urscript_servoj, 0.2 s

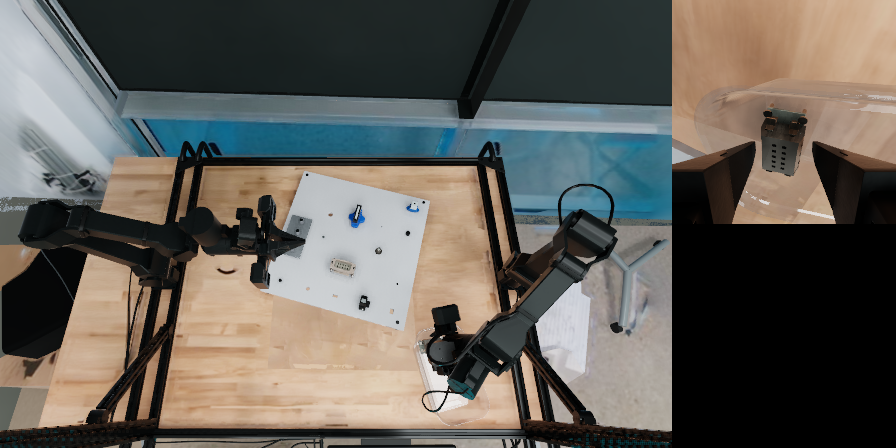R joints 51 92 50 -41 20 36, 220 179 37, 34 -14 -93, -20 96 -22, 46. Camera 463 309 1023, 1 -42 -91, -100 -1 0
servoj([0.8937, 1.6136, 0.8715, -0.7135, 0.3508, 0.6356])
rq_move(107)

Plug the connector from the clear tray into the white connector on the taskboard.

servoj([0.8943, 1.6153, 0.8729, -0.7162, 0.3531, 0.6361])
rq_move(250)
